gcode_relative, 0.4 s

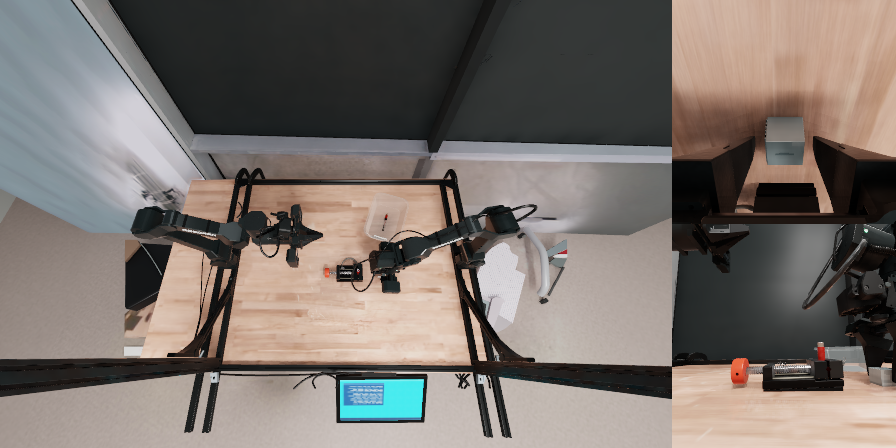R 321 47 17, 26 1 -97, -2 100 0, 47. Camera 484 338 1043, 1 -43 -90, -100 -1 -1

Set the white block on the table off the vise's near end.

G91 G1 X-7.5 Y-5.2 Z43.1 A0.0 B-1.3 C0.0 S48.1
